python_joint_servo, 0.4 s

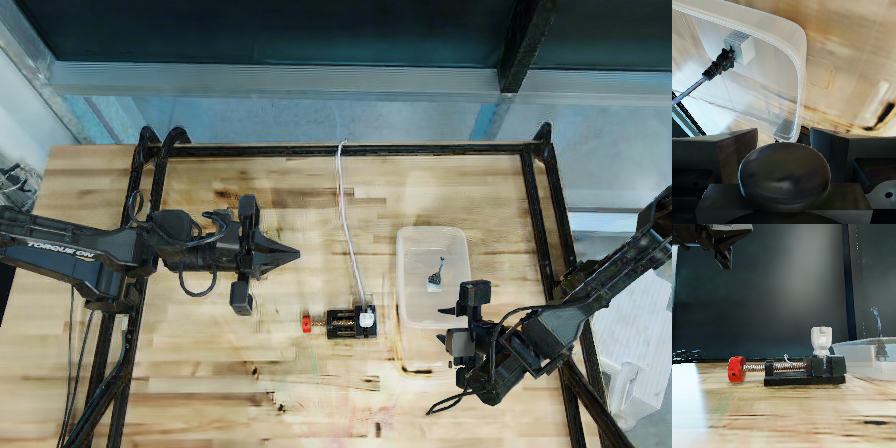R joints 39 83 40 -33 43 25, 273 69 90, 57 -41 -71, 2 87 -49, 45. Camera 469 297 1031, 1 -42 -91, -100 0 -1
arm.servo_j([0.677, 1.443, 0.702, -0.569, 0.748, 0.429])
arm.gripper.move(0.045)

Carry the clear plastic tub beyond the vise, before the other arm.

arm.servo_j([0.693, 1.486, 0.722, -0.551, 0.752, 0.447])
arm.gripper.move(0.046)
